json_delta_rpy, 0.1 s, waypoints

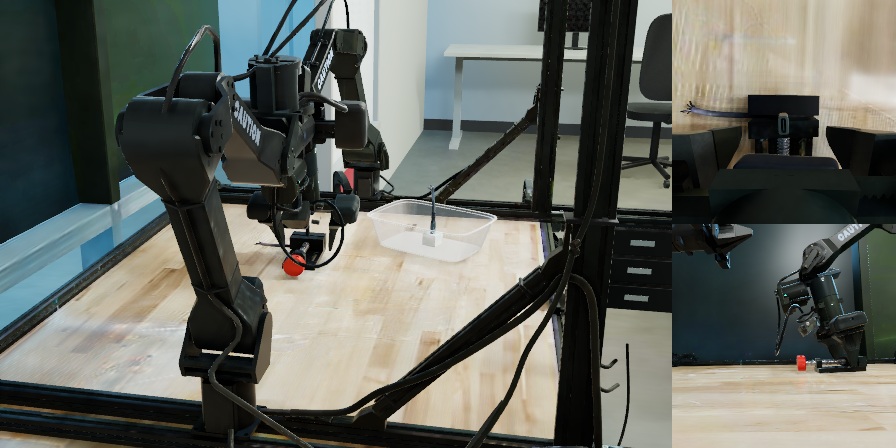R 332 -54 27, -25 0 -97, -3 100 1, 79. Camera 1664 246 489, -94 -17 -30, -18 98 0

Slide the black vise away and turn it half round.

{"arm": {"position": {"x": -2.9, "y": -0.2, "z": -5.4}, "rotation": {"roll": -0.1, "pitch": 0.5, "yaw": 0.0}, "grip": 0.96}}
